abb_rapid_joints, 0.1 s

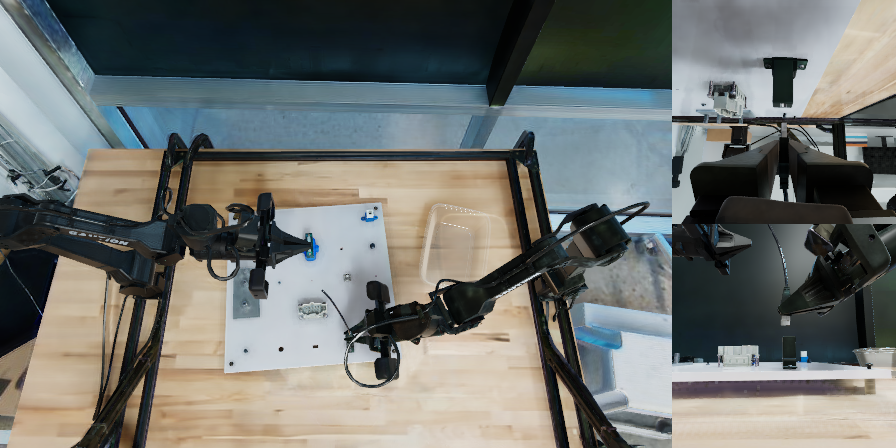R joints 20 102 49 23 15 7, 460 119 108, 86 5 -51, -6 100 -1, 7. Camera 486 304 1036, 0 -42 -91, -100 1 0
MoveAbsJ [20.0,102.3,48.9,23.1,15.1,7.2], vmax, fine, tool0;
g_MoveTo 7.4;

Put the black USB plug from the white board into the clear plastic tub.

MoveAbsJ [20.1,101.8,49.1,22.4,15.2,6.9], vmax, fine, tool0;
g_MoveTo 0.0;
